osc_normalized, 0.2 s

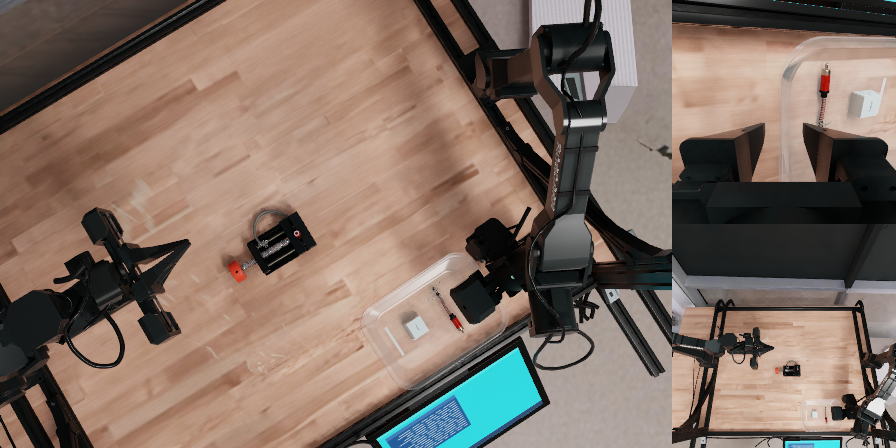R 201 277 45, 37 1 -93, 93 4 37, 34. Camera 400 152 1180, -4 -7 -100, -86 52 0

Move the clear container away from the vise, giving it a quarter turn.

[-0.001, -0.002, 0.002, -0.004, 0.002, 0.000, 0.13]
